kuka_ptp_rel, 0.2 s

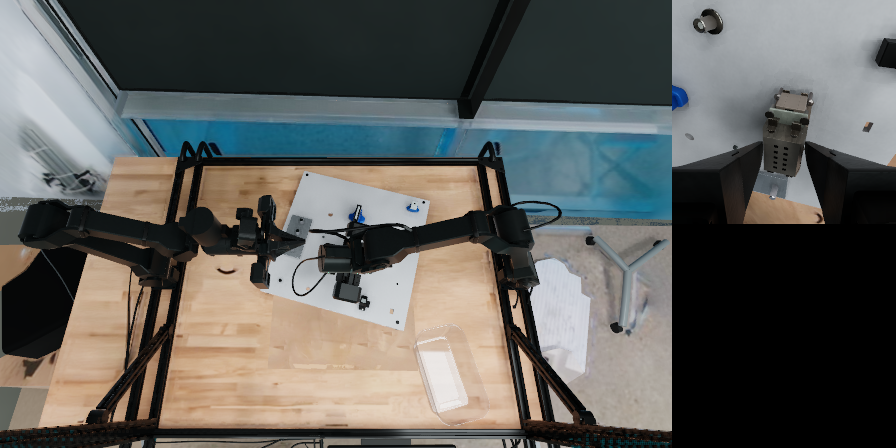R joints 5 117 92 -51 16 12, 443 -13 87, 26 -27 -93, 20 96 -22, 34. Camera 463 309 1023, 1 -42 -91, -100 -1 0

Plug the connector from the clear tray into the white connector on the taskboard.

PTP_REL {A1 0.00, A2 0.19, A3 -0.33, A4 0.53, A5 0.00, A6 0.00}
GRIP(0.0)
